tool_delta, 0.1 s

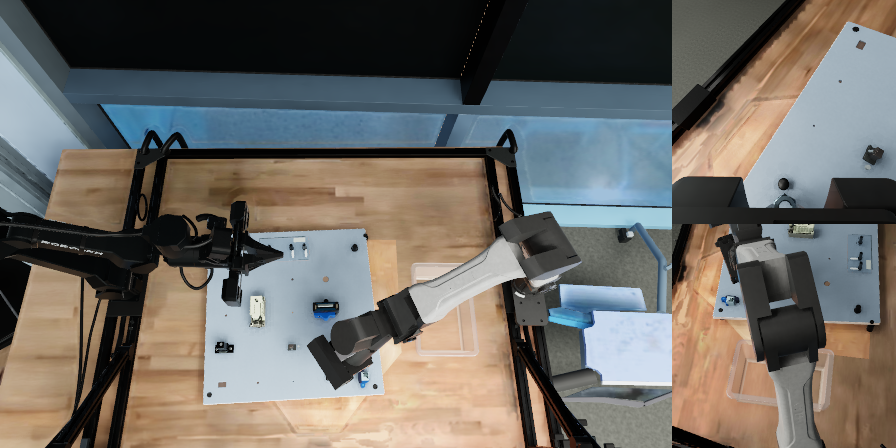R 19 1011 109, -55 73 -40, -56 3 83, 16. Camera 1079, 1 92 39, 100 -1 0

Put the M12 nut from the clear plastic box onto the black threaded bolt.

R505504510497502500484
